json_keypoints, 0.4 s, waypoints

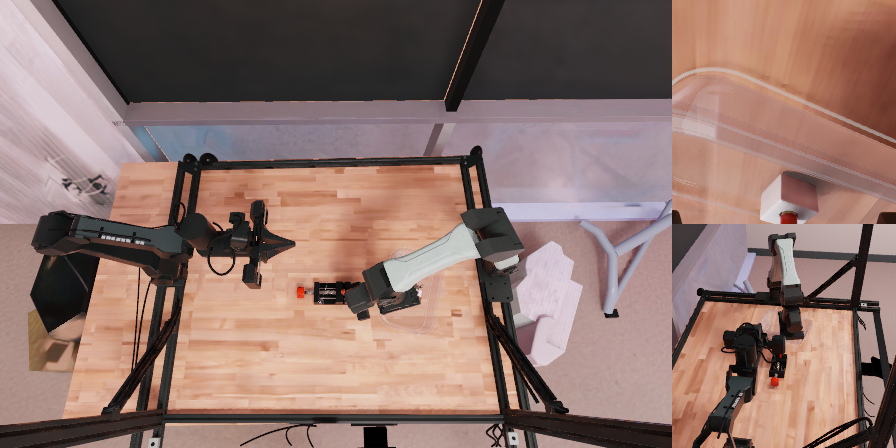R 231 80 59, -34 -8 -94, 20 -98 1, 30. Camera 452 314 1067, -1 -39 -92, -100 1 0
{"arm": {"points": [271.7, 88.9, 171.5, 226.0, 103.8, 58.8, 236.0, 55.3, 59.1]}}

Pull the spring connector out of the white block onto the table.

{"arm": {"points": [271.3, 87.4, 158.6, 227.9, 102.8, 45.0, 238.0, 54.5, 45.4]}}
